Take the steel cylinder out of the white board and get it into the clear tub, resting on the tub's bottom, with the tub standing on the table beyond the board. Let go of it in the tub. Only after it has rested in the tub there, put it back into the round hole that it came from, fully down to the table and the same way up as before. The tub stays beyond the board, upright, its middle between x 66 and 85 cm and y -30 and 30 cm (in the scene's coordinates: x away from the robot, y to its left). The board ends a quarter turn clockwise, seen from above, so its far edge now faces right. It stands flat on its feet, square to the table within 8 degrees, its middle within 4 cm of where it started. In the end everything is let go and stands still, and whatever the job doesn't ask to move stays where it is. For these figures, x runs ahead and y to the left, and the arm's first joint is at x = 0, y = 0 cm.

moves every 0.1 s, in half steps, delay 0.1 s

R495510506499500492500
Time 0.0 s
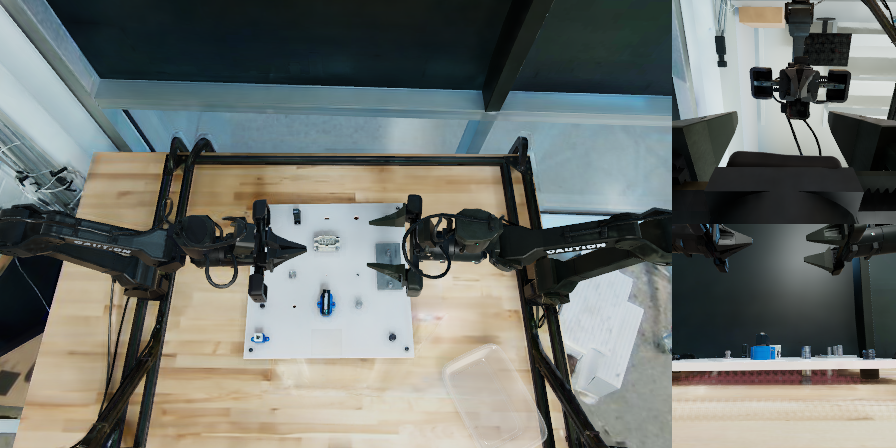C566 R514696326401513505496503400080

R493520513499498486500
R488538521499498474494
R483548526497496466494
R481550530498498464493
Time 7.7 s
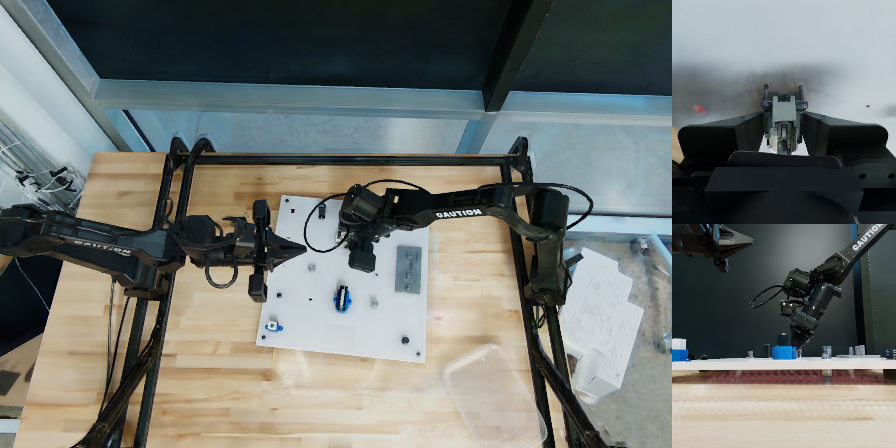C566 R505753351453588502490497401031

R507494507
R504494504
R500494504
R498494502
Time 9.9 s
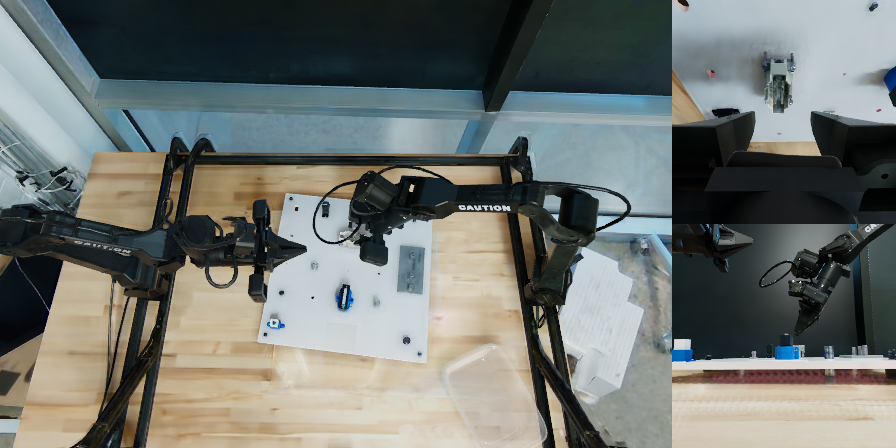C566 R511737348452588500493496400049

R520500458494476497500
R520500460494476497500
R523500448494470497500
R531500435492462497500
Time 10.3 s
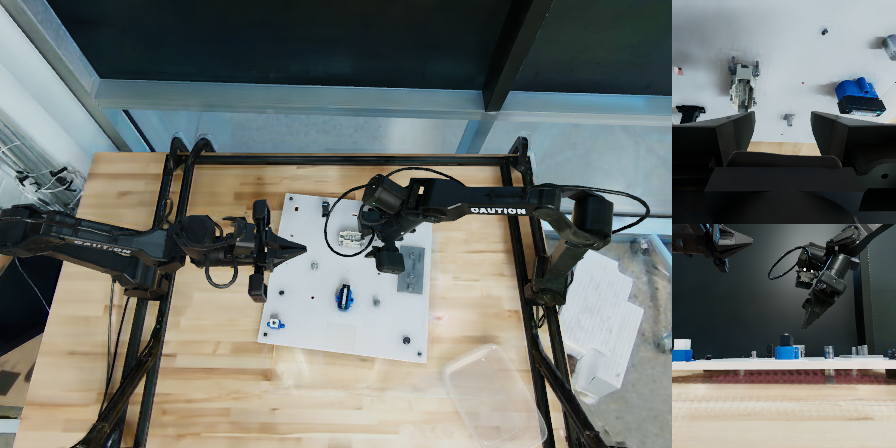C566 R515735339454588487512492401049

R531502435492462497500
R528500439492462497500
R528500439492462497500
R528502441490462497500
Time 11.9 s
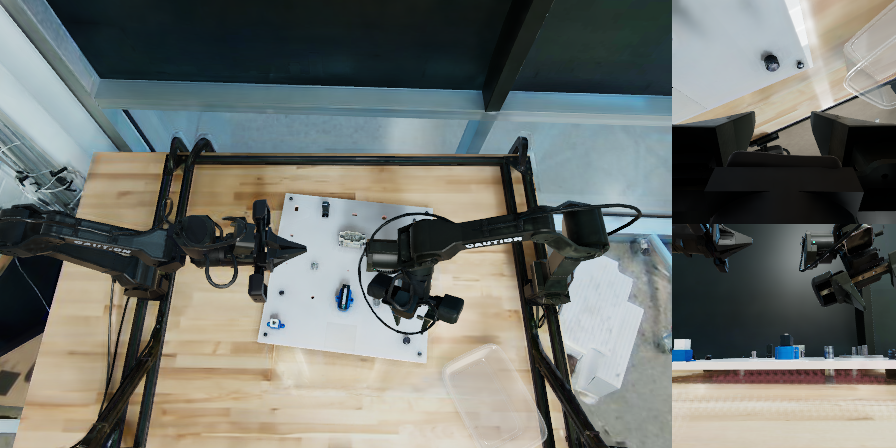C566 R538734294503580441589471466049

R528500445490462497500
R528498443492462497500
R528498441492462497500
R530500441492462497500
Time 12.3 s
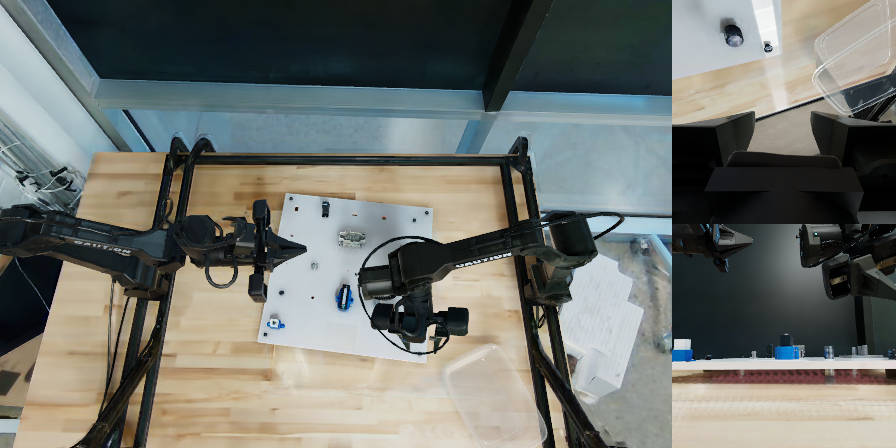C566 R543734283520577439595469492049

R530500441492462497500
R530500439492462497500
R533500437492462497500
R534506439492466497500
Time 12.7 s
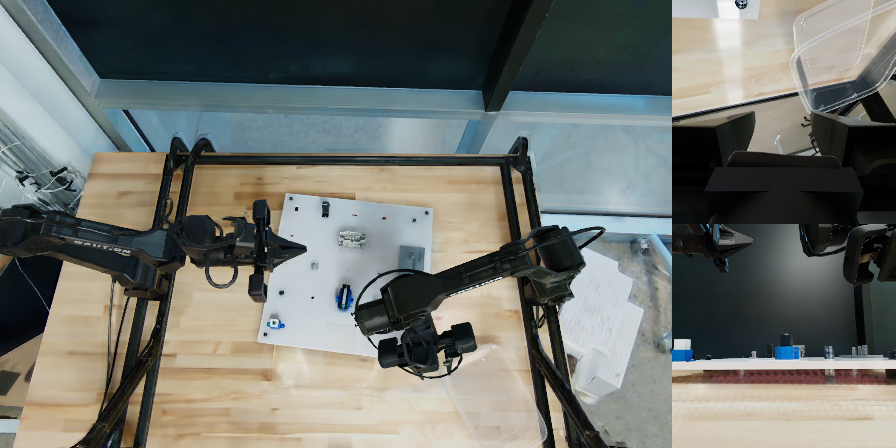C566 R548734271538573443593467519049

R532512445492470499500
R525514456494476499500
R519520476498486498500
R515526489
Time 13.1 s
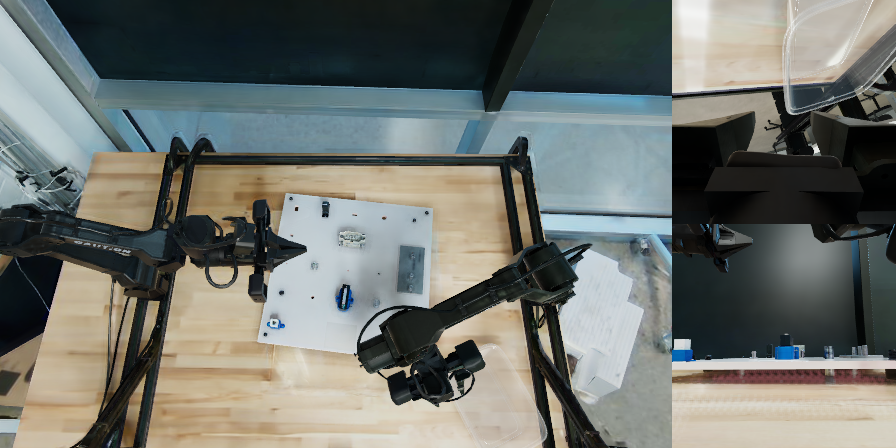C566 R554736261549570448587468538049

R512526497500498500500
R510522497
R508516497
R508514497
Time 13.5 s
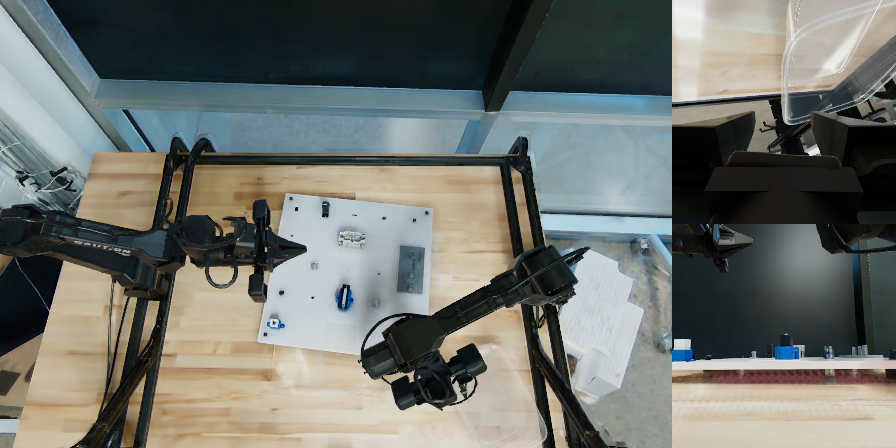C566 R556741260550570449586468540049

R506512499498498500500
R506512499
R506512499
R506512499
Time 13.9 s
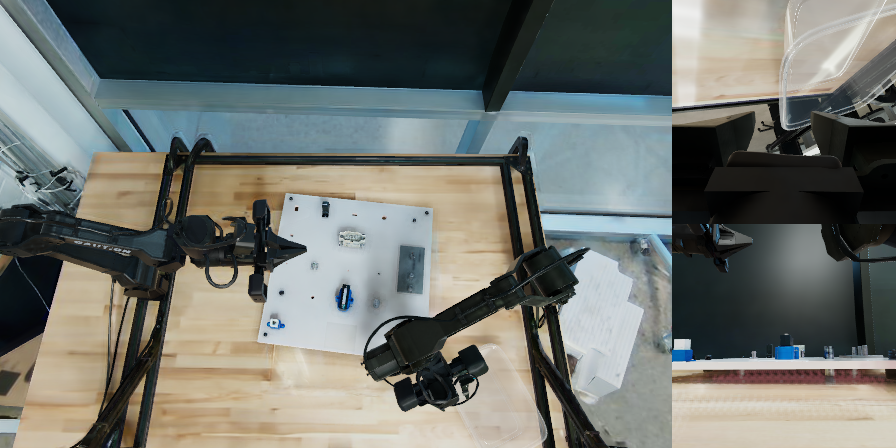C566 R558743260551569449585468541049

R504508500
hold
hold
hold
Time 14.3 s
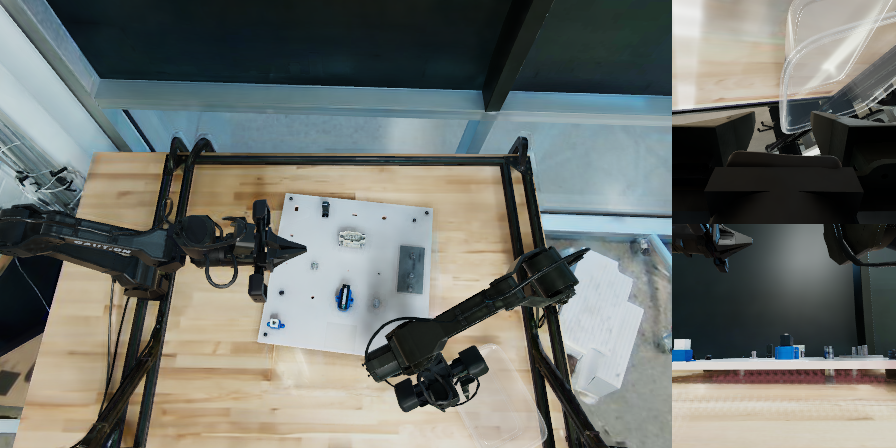C566 R558744260550570449585468541049

R508518501500498498500
R516536502500496498500
R520542504500494498500
R516538504
R512528503
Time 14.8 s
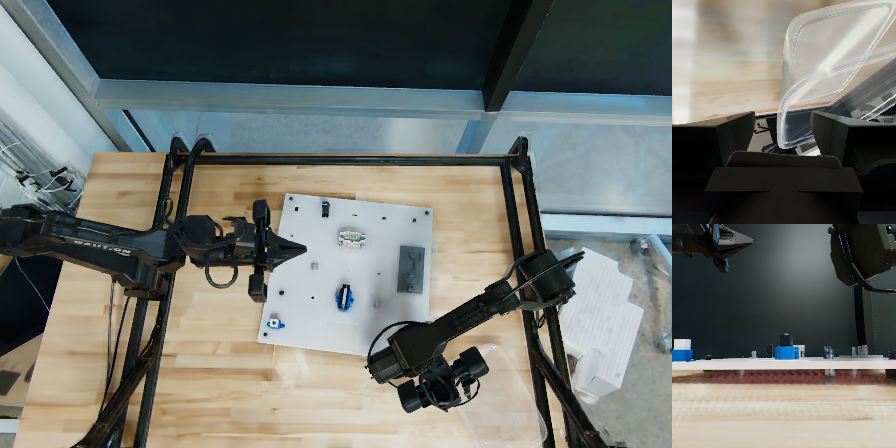C566 R561751260553569450584467543049

R508520501
R502510500500500502460
R502504500502500500460
R500500500500500500463
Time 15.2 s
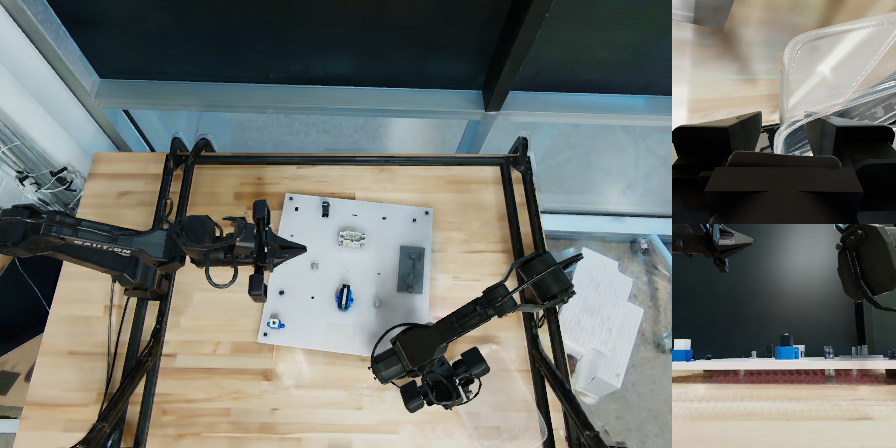C566 R562754261552569450584468543027

R498500500500500500483
hold
hold
hold
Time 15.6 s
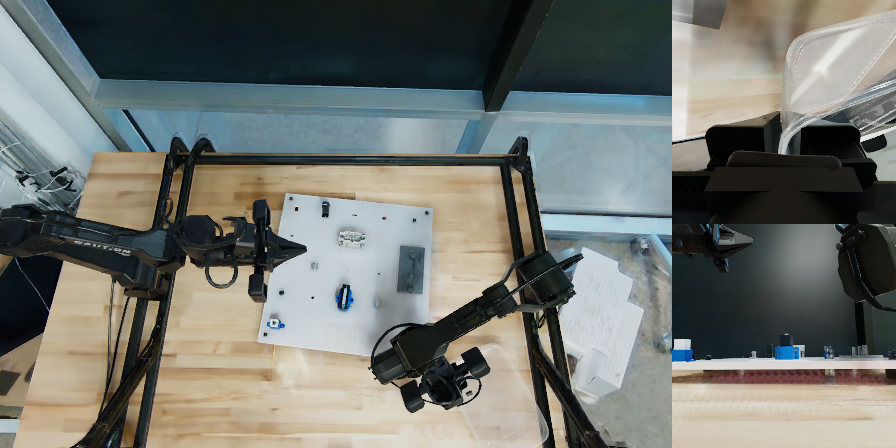C566 R562754260553569450584466543004

R500472500502500496497
R500444502505500492497
R500430500505498490497
R500430500505500488497
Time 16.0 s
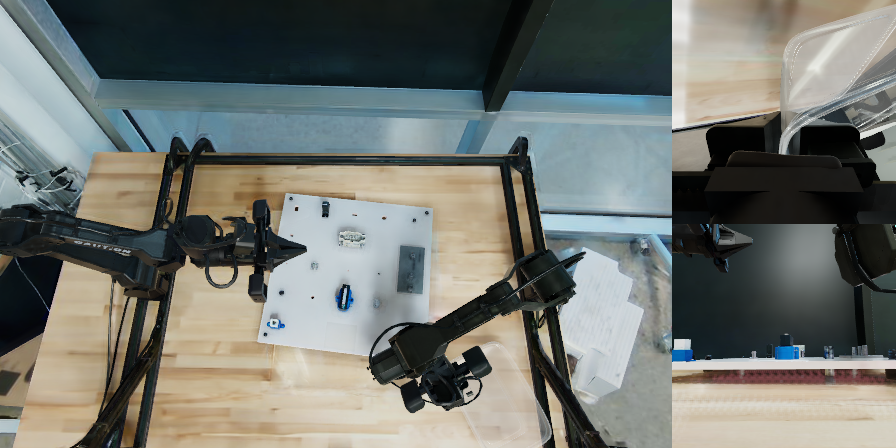C566 R562747260555568452583463542003

R500458500503500492497
R500484500
hold
hold
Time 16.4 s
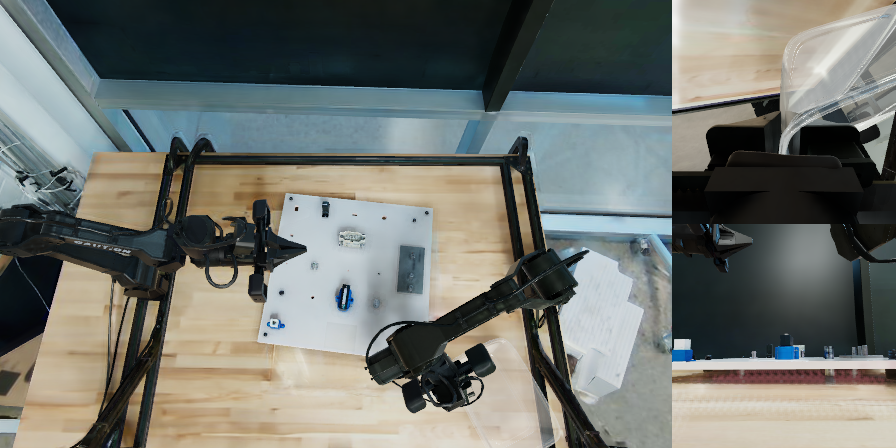C566 R562740261558567453581459542003

hold
hold
R492500503500508500497
R483498506500516500497
R469496513500528502497
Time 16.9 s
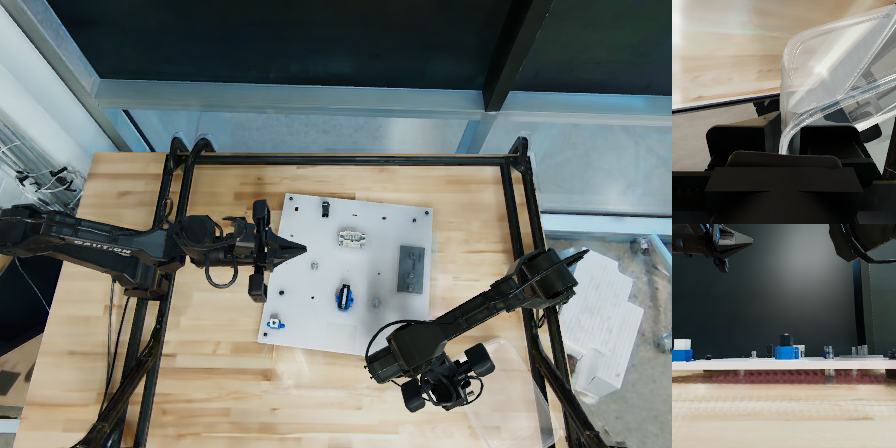C566 R561740261557567451582459540003

R460494518500536502497
R458492518500540500497
R460494518500540498497
R460494518500540500497
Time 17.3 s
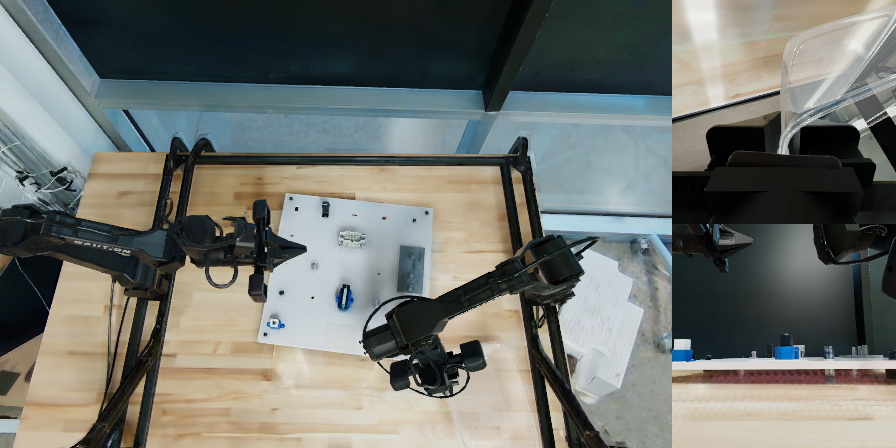C566 R554739264543567439590460519003

R460494518500540500497
R460494516500540500497
R462492516500540500497
R462494516500540500497
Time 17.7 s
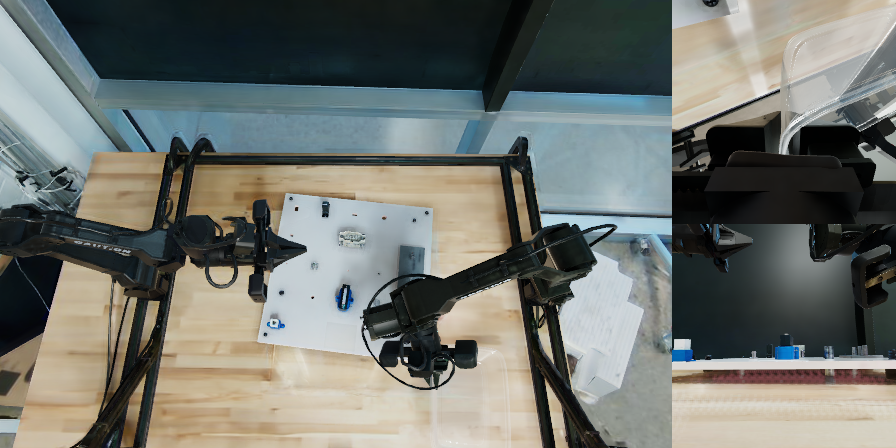C566 R547738267525567430591459493003

R462494516500540500497
R464494516500540500497
R464494516500540500497
R462496518500540500497
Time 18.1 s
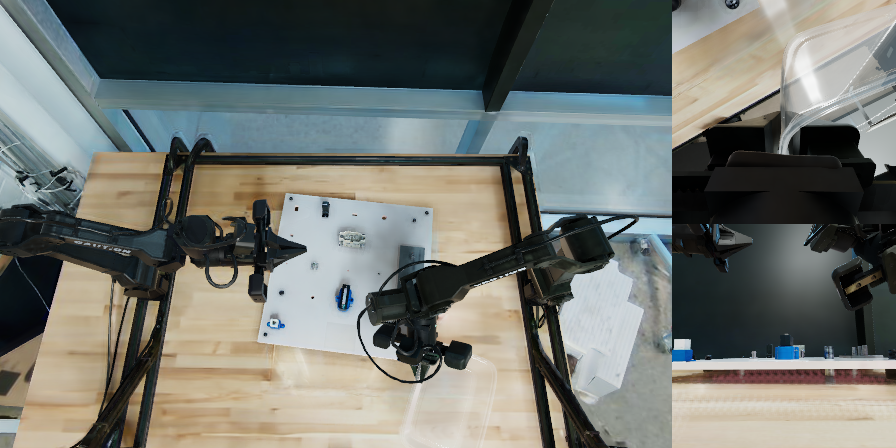C566 R540736270505567426585459468003

R462494518500540500497
R462494518500540500497
R464494518500540500497
R462496518500540500497
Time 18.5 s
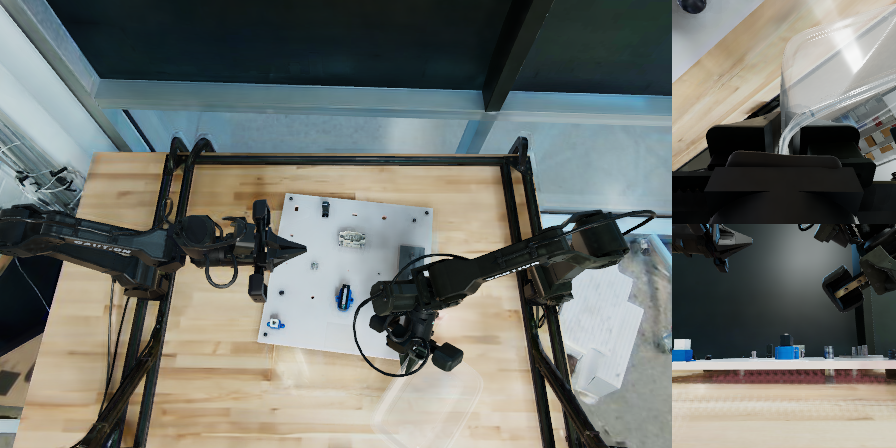C566 R532735273484567428573459446003

R460496520500540500497
R458494520500542500497
R456494518500542500497
R452496517500540500497
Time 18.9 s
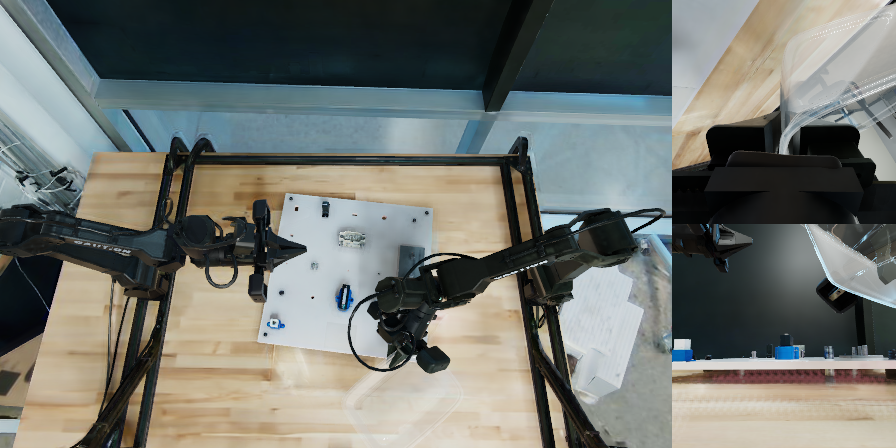C566 R523735277463568437553459425003

R450498517500540500497
R442498518502540500497
R436500518502540500497
R430500515502538500497
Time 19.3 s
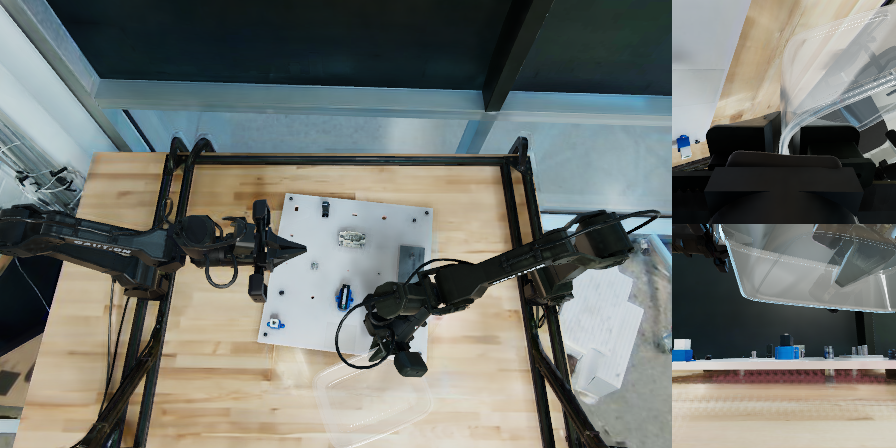C566 R512735280447569450531461413003

R427502511502536500497
R443504508502526500497
R443504504502518502497
R434510501502516500497
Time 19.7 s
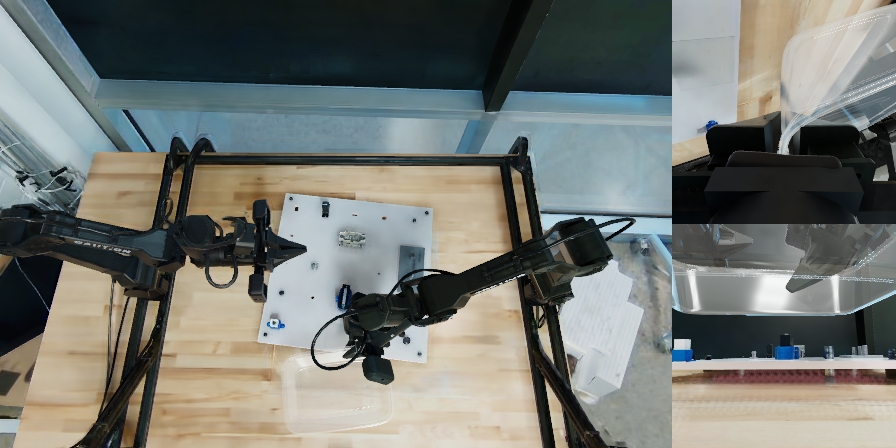C566 R501736281439569461514462409003

R426510498502518500497
R452506501502514500497
R454508497502510500497
R438510494502510500497
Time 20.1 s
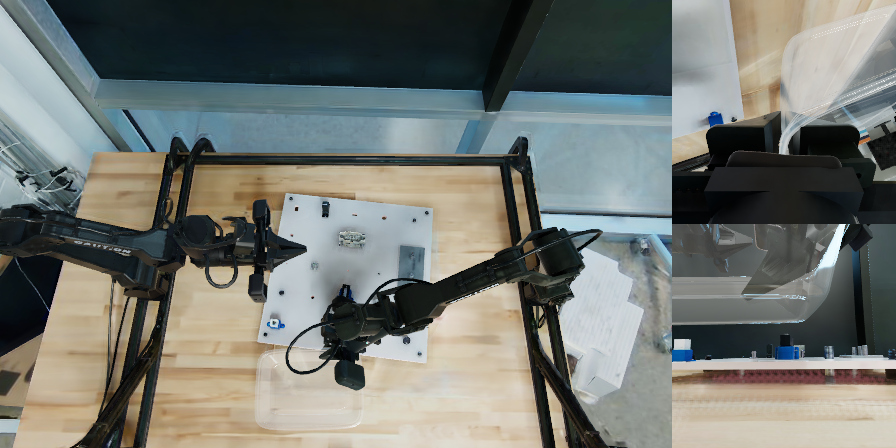C566 R489738280436570469506464407003

R426512492504510500497
R452510497502506500497
R452512497502506500497
R440516496502508500497
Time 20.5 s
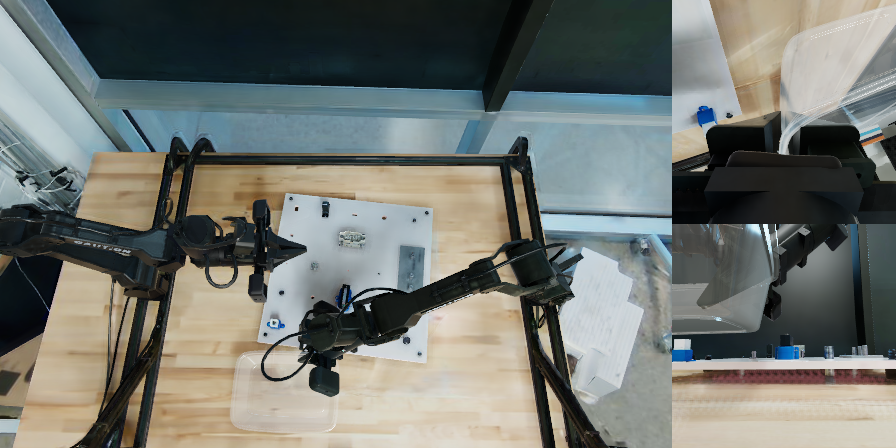C566 R478741279434571474501466406003

R430516495502508500497
R434522501
R441526504
R449524505
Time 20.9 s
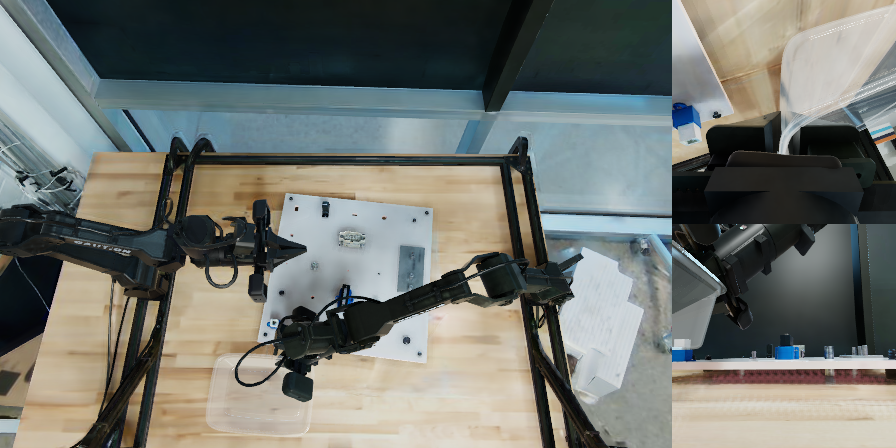C566 R465745278433571477497466406003

R464516502
R476516502
R482518502
R484518502
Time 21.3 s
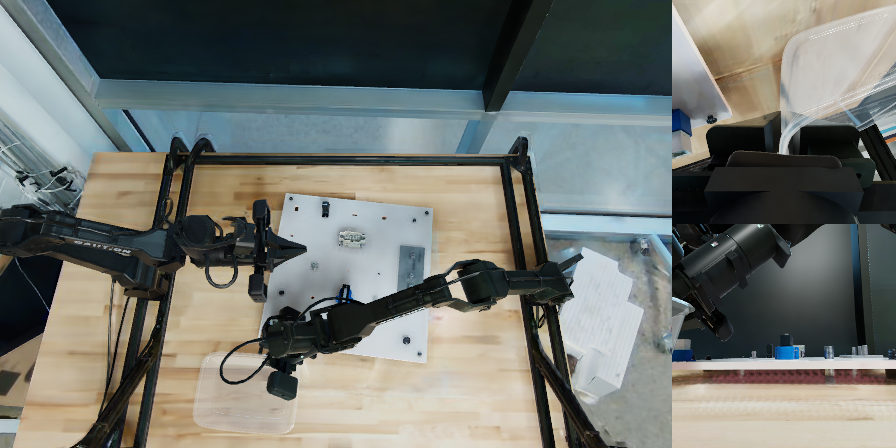C566 R458750279433571477496466406003

R488514501
R490508501
R492510501
R490512501
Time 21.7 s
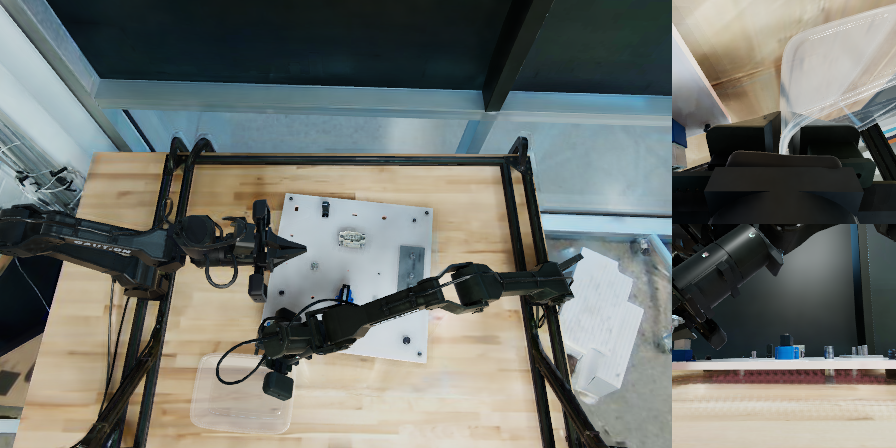C566 R456752279433571477496466406003

R492512501
R492512499
R498512502
R500510502
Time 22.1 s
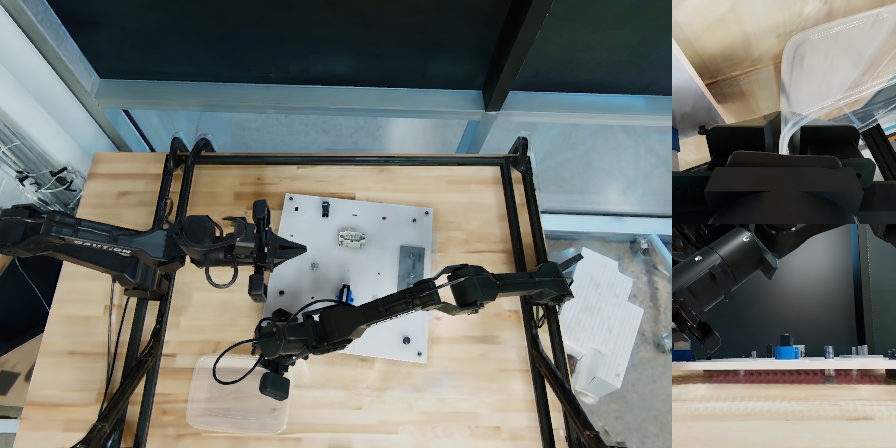C566 R454753279432570477497466406003

R502510500
R502508502
R504508502
R504508502
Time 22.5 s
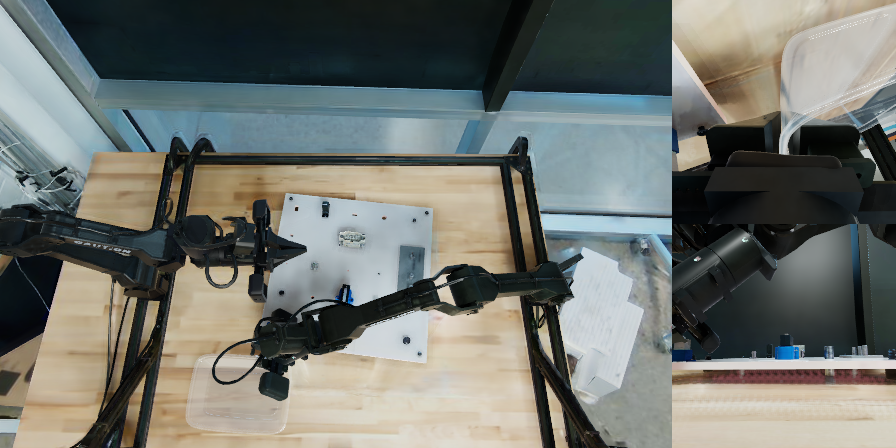C566 R454753279432570476497465406003

R502508502
R502508502
R502506502
R502508502
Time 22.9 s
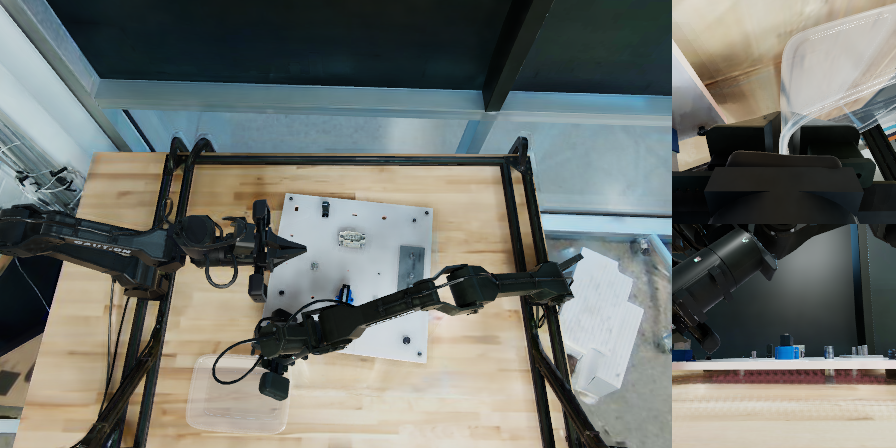C566 R454753279432570476497465406003

R502508502
R502508502
R502508502
R502508502
R502506502
R502506502
R502506502
R502506502
R502506502
R502506500
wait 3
R502506500
hold
R500502500502502500519
R500502500502502500519
R502502500500500500515
R498490498
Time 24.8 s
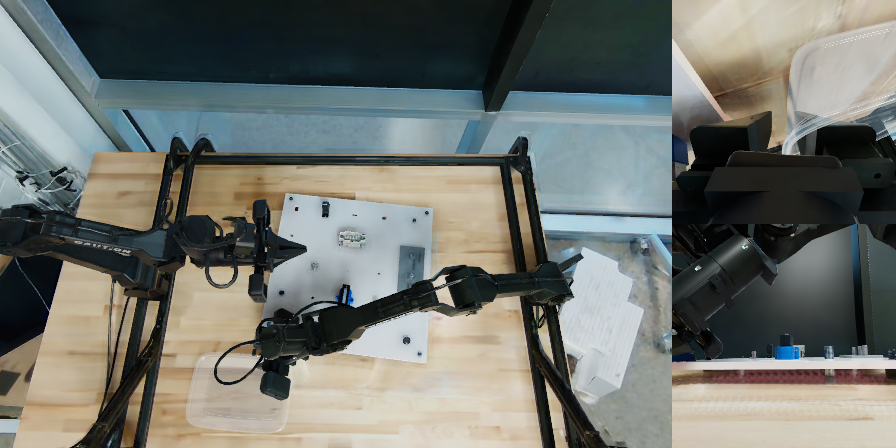C566 R454756280434572479495468406020

R498492500
R498490498
R498492498
R506474503
R513456507
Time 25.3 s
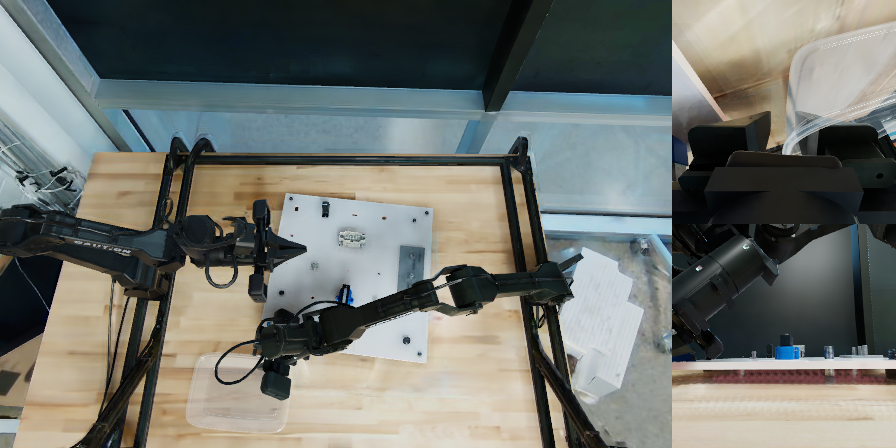C566 R455756279434572478495467406021

R525432513
R534418520
R550434519508494503505
R562458518514490503505
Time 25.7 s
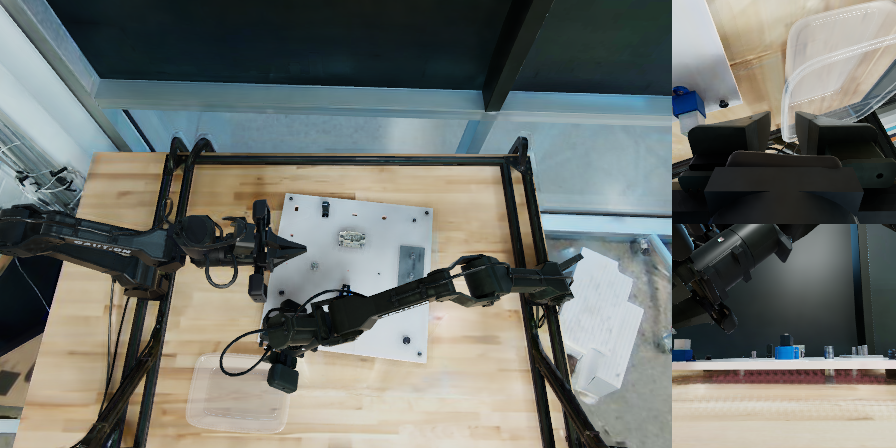C566 R460744283433571478496468405022

R563476514516488504500
R563480512516486506507
R567480515517484506506
R571484515517486506500
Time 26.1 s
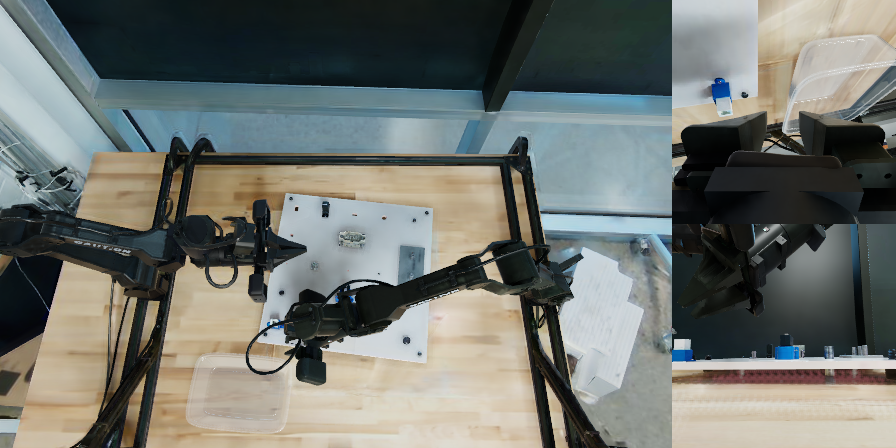C566 R474739286434573480505478403029

R568484519516488506505
R568484521516488506505
R568486523516488506500
R566488527514490505500
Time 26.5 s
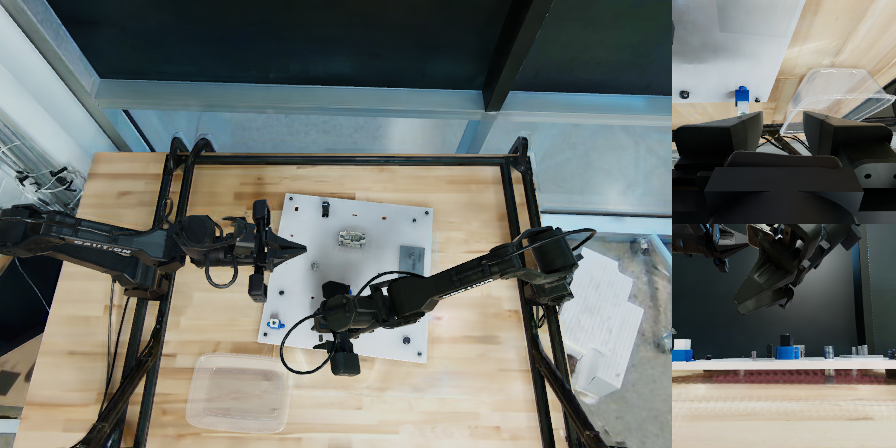C566 R488737290434573482515490402035

R565492529510492503500
R563494531508494503500
R561496536506498503500
R560498538
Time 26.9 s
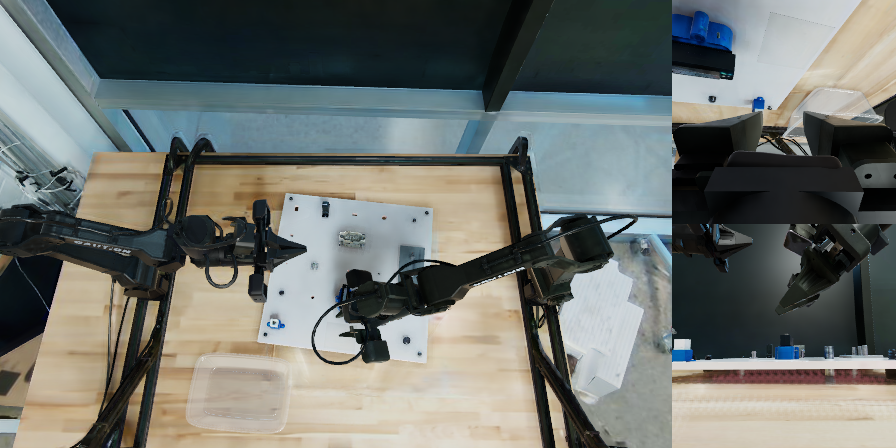C566 R501737297434573485520498402035

R558498540
R556504542500502504500
R550510539
R543510535
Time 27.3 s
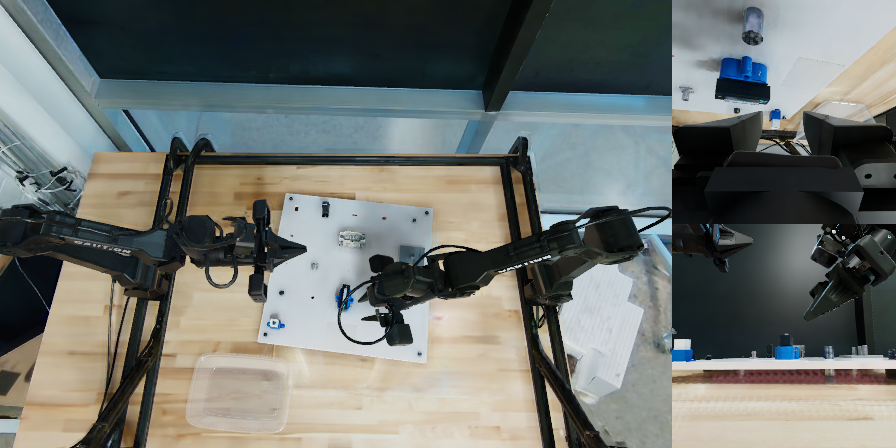C566 R513738305433573486519499402035

R528506523
R515512514
R507518509
R505518509
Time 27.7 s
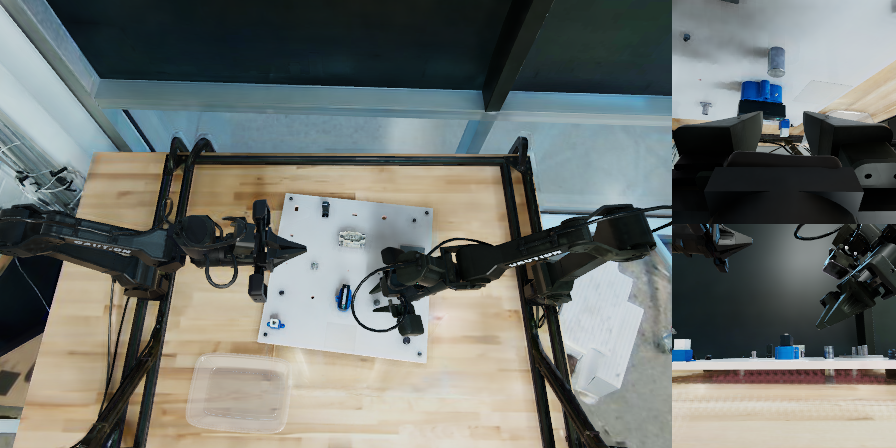C566 R519742310433573486519499402035

R503514508
R504512504
R502508504500502502500
R502506504
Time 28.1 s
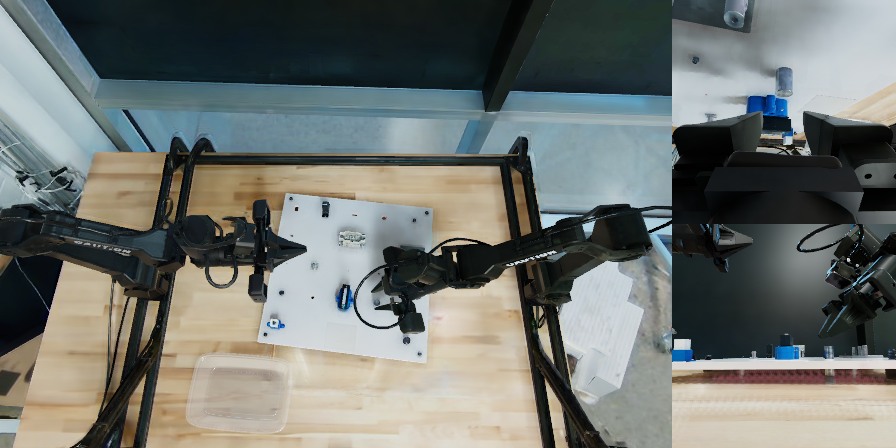C566 R520745312433573486519499402035

R500504504
R500504502
R500506502
hold
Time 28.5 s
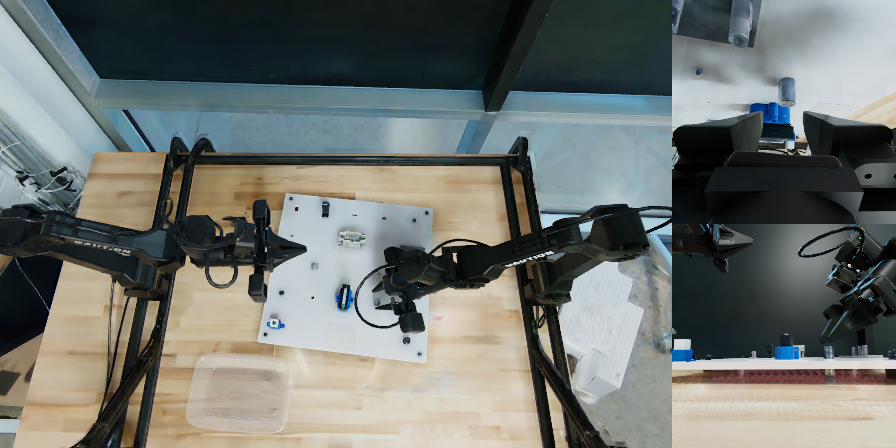C566 R520747312433573487518499402035

hold
R496494498
R496494498
R498494500
R498496500
R498494500
R498494500
R498496500
R498496500
R498496500
R498496500
R498496500
R498496500
R498496500
R498496500
R498496500
R498496500
R498496500
hold
R498496500
R498496500
R498496500
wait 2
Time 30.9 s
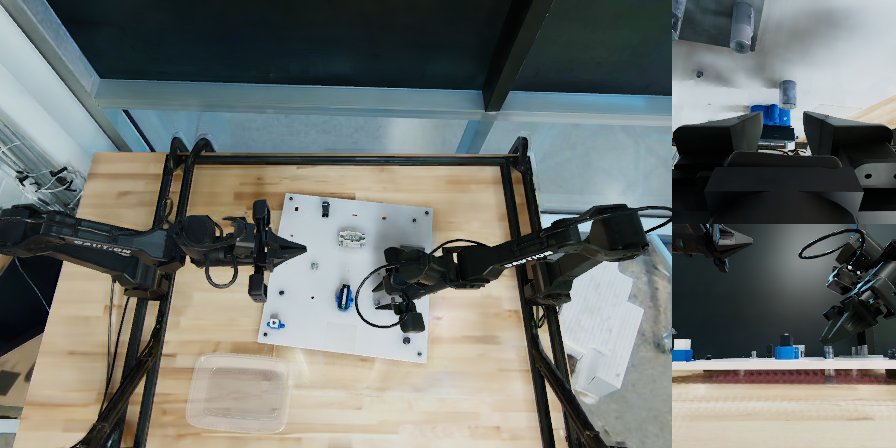C566 R520747312432572487518499402035

R500500500
R500504502
R500510502
R500514500
R502514500
R502514500
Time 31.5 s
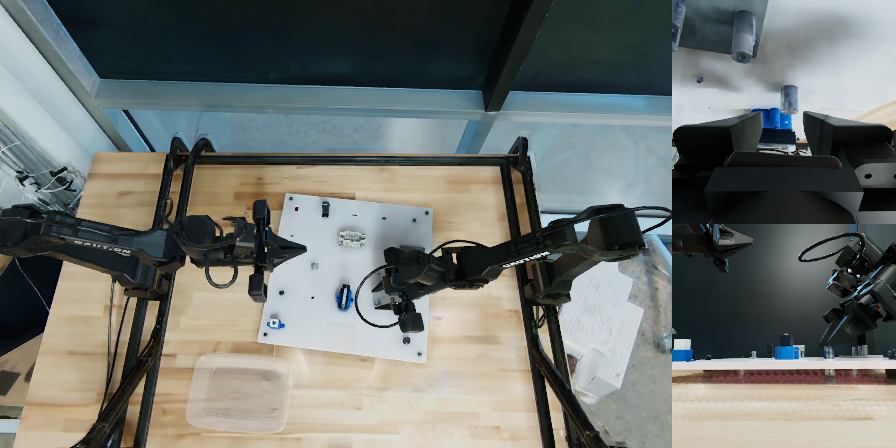C566 R520749313432572487518499402035

R502514502
R502514500
R500512500
R500514500
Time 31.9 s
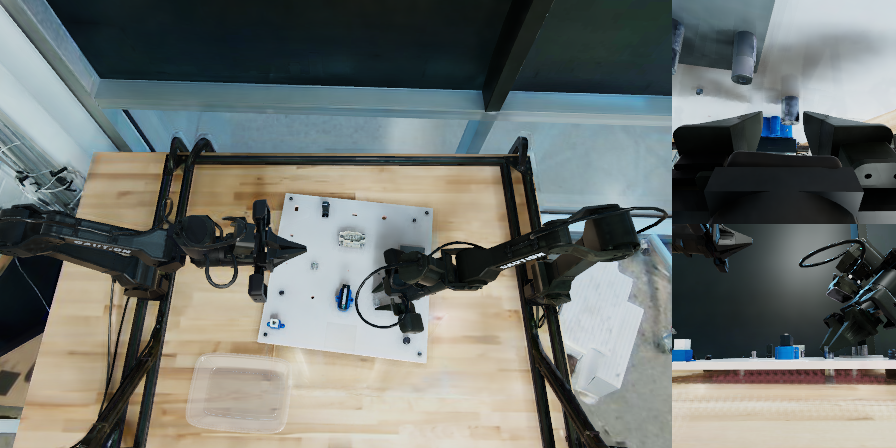C566 R520752313432572487518499402035

R502514500
R502514500
R500514500
R500514498
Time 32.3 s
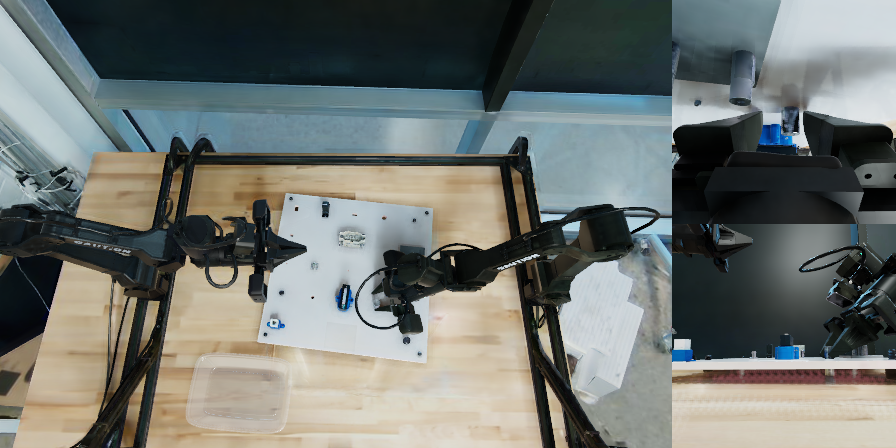C566 R520754313432572487518499402035

R500500500
R500500500
hold
hold
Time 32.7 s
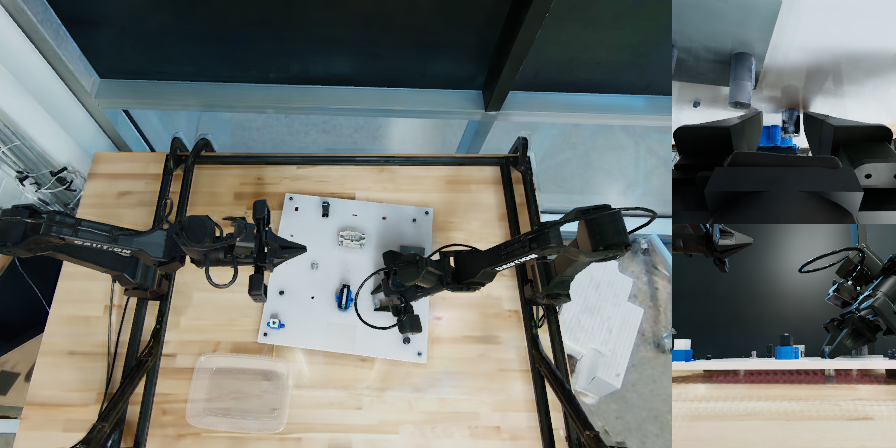C566 R520754313432572487518499402035

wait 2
R504498498500500500494
R506492497500500500494
R507494495500500500466
R500496498500500500469
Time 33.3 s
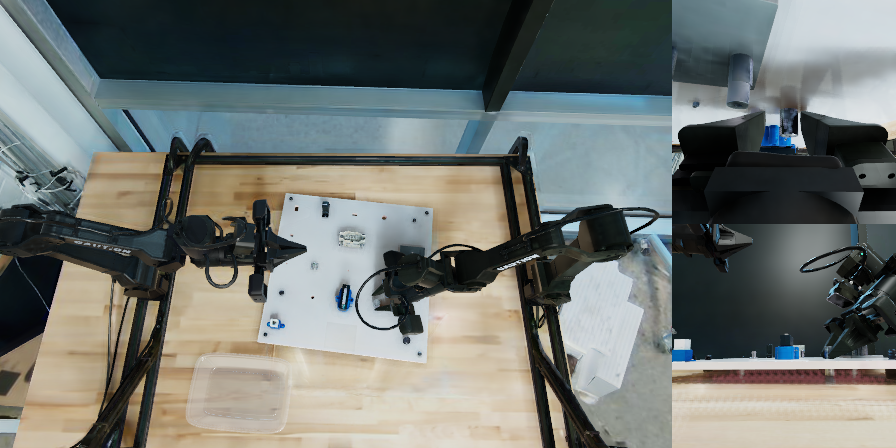C566 R521754312432572486519499402018

R500498502500500500482
R498496502500500502485
R498496502500502502485
R500498500500502500485
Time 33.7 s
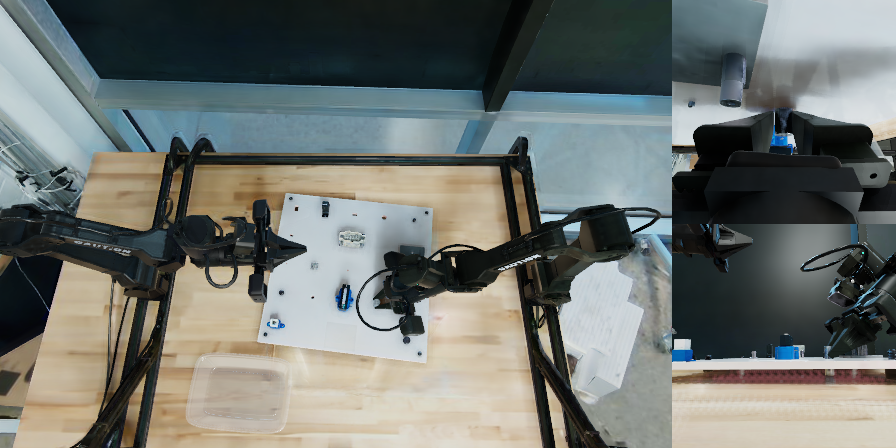C566 R521754312432572486519498402016

R498490500
R498482500
R500470502
R500464500
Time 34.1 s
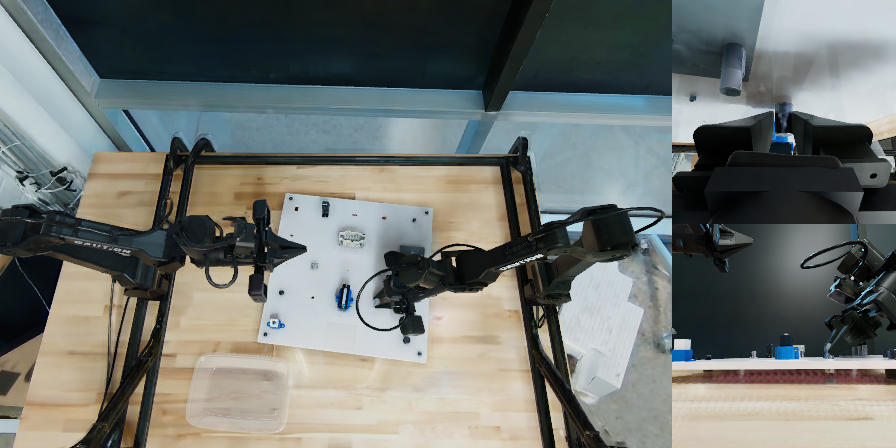C566 R521752312432572486518498402016

R498460500
R498458500
R498456500
R498454500
